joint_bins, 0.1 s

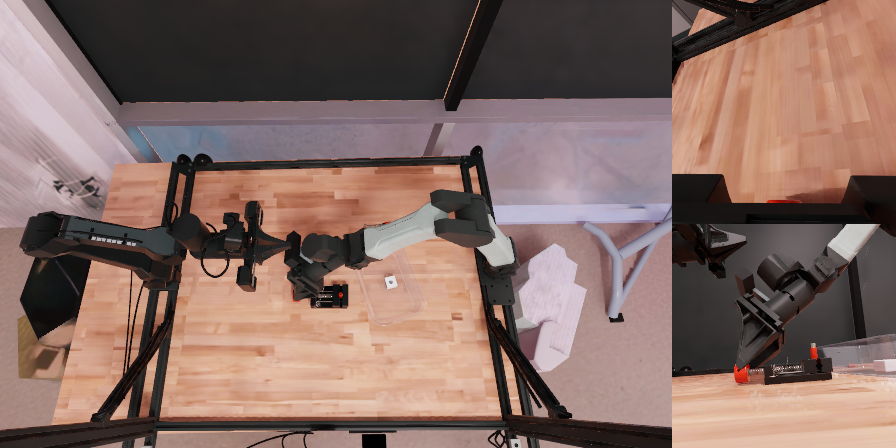R joints 1 124 77 9 -15 19, 536 65 29, 75 27 -60, 0 -91 -40, 29. Camera 447 323 1062, -1 -41 -91, -100 1 1

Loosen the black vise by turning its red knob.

123 134 126 142 116 143 0
